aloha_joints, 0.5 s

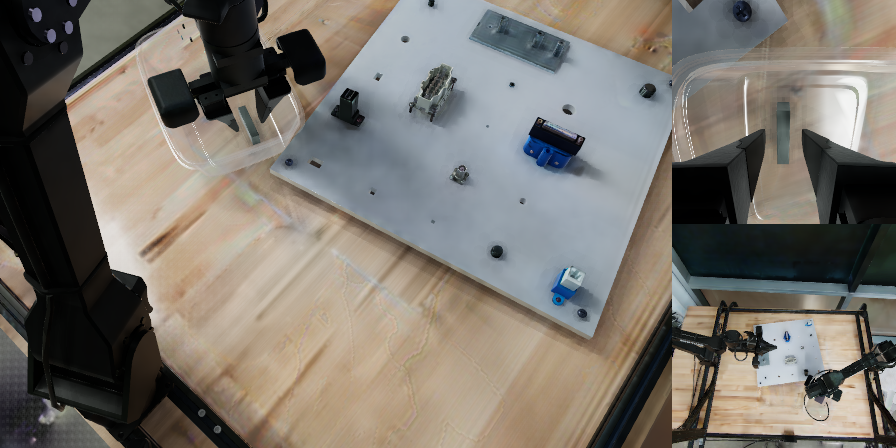R joints 25 110 67 -47 0 -40, 298 141 26, 0 1 -100, -91 42 1, 28. Camera 53 -202 551, 35 29 -89, 65 -76 1
[0.441, 1.912, 1.170, -0.821, -0.007, -0.692, 0.35]

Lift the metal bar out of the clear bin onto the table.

[0.441, 1.932, 1.156, -0.790, -0.007, -0.691, 0.36]
